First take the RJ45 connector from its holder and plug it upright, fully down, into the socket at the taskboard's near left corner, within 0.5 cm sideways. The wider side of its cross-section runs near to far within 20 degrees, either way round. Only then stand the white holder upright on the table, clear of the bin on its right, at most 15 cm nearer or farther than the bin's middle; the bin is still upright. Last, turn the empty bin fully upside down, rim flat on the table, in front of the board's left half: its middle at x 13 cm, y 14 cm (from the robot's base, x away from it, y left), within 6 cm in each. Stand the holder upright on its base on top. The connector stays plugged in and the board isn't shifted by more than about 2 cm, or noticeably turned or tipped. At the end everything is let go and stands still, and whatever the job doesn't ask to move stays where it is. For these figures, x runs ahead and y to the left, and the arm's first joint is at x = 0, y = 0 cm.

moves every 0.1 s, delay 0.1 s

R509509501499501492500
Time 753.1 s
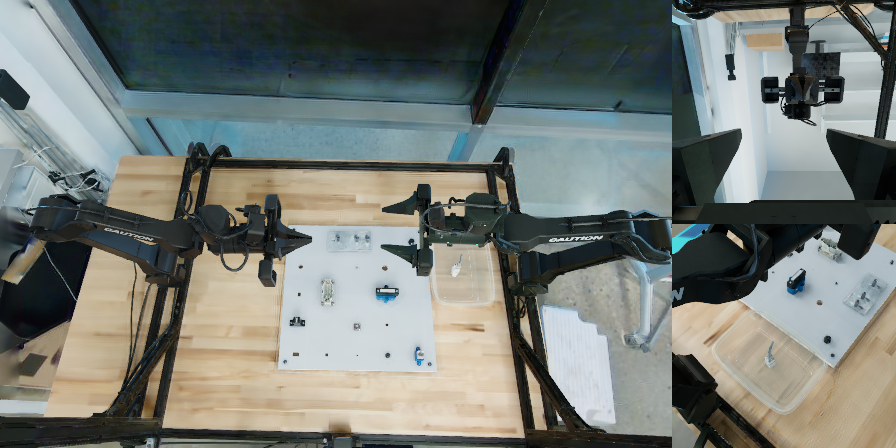C565 R524691337401509509491497400080

R518517502498501484500
R522521502498501481492
R522522502498501481492
R523520501498501481491
R523522501497501480495
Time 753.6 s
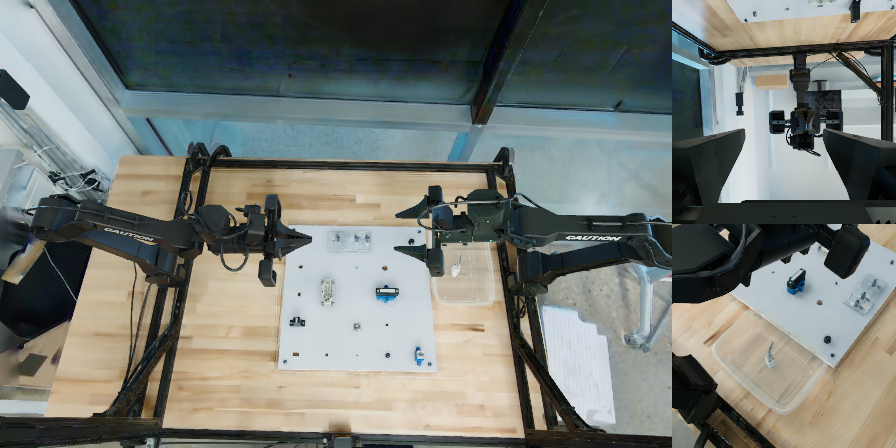C565 R533700338407535510488496401072

R523522502497501480493
R523522502498501481500
R523521501498502481494
R523521501498502480500
R523521502497501480493
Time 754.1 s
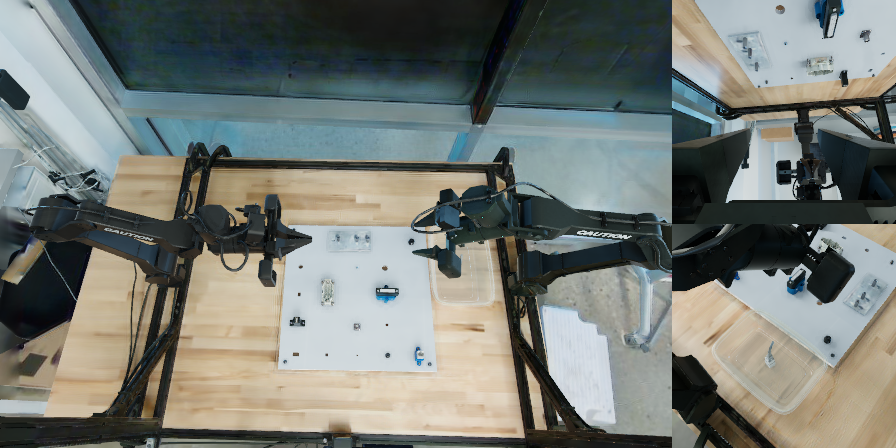C565 R545710338424564509484496401062

R523521502497501481495
R523521502498501481493
R523521502498501480495
R524522502498502480493
R523521501498502481495
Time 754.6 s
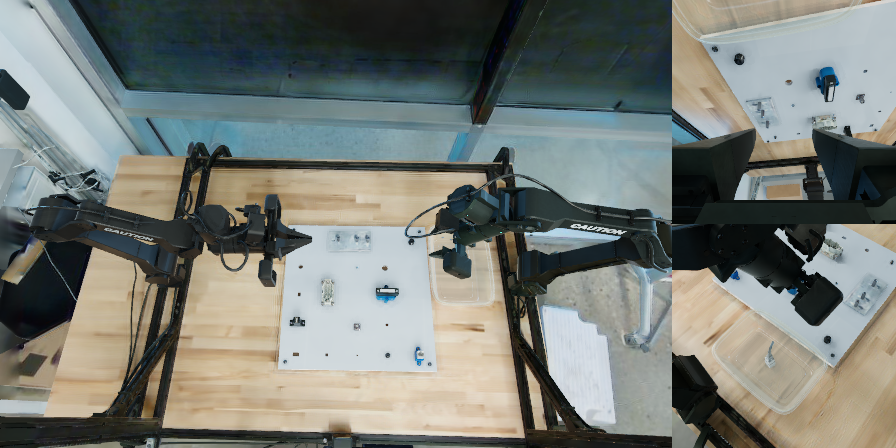C565 R557720339450586506481496402052

R523521501498501481493
R523520502497501480500
R515512502498501488500
R513511501499501490500
R513512501499501489500
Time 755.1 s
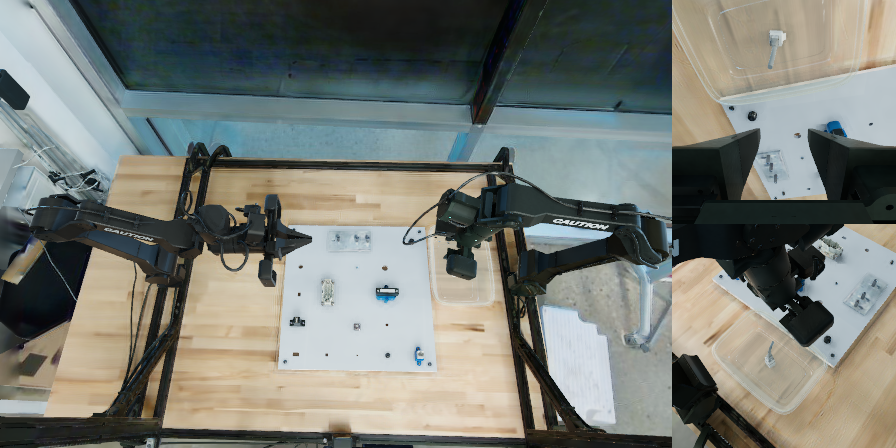C565 R567728340476597503478498403045

R515513501499501488500
R509508501499500493500
R507506500499500494492
R507507501499501493492
R507507501500501494495
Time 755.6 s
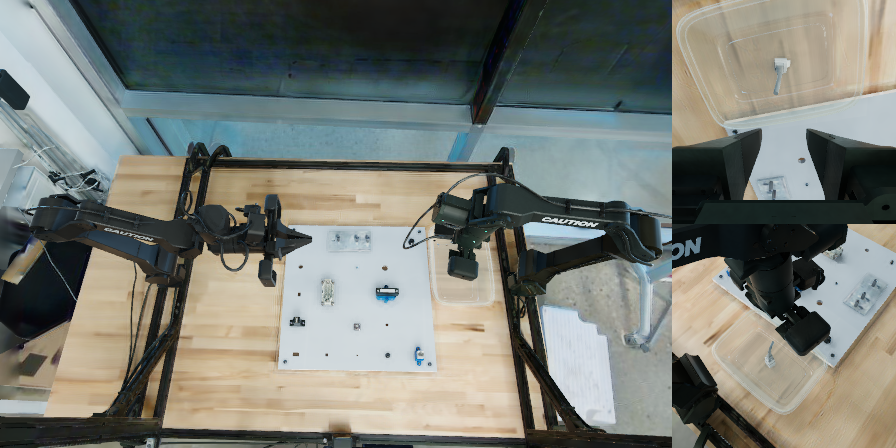C565 R572733340490600501477499403040

R506505500500500495500
R506505500499500495500
R506505500499501495500
R505504500500501496500
R505505500500500496500
